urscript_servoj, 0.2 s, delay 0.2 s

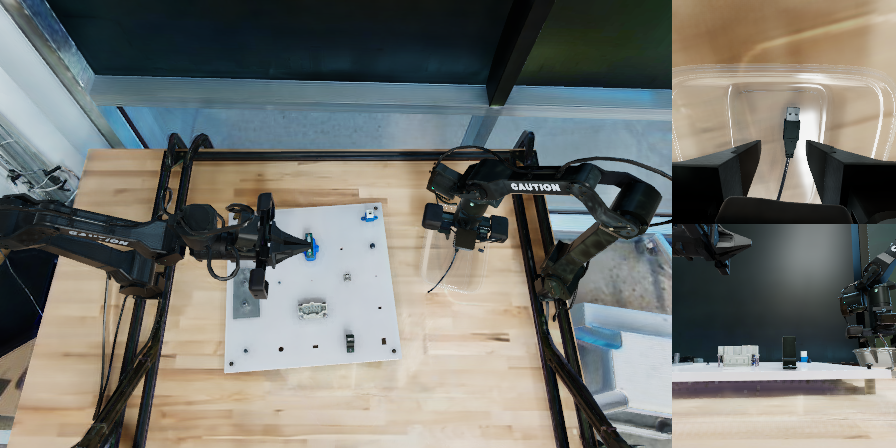R joints -36 89 47 -49 -5 -112, 194 -126 37, 0 10 -100, -97 24 2, 39. Camera 486 304 1036, 0 -42 -91, -100 1 0
servoj([-0.6308, 1.5601, 0.8189, -0.8579, -0.0854, -1.9581])
rq_move(130)

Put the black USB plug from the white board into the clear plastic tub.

servoj([-0.7595, 1.5064, 1.1214, -1.2281, -0.0803, -2.0872])
rq_move(129)
